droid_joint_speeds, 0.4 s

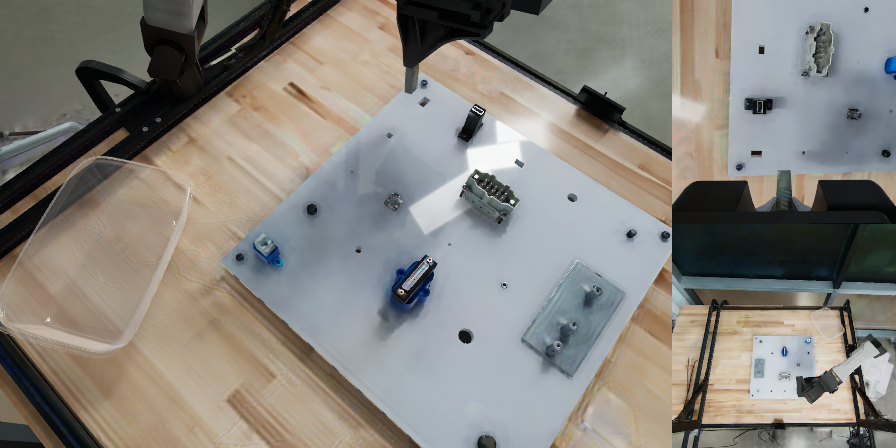R joints 36 103 90 -72 14 29, 266 168 124, 22 -15 -96, 8 -98 17, 13. Camera 487 -211 534, -30 33 -89, 74 67 0

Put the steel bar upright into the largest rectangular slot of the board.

[0.07, 0.10, -0.06, 0.14, 0.03, 0.09, 1.00]
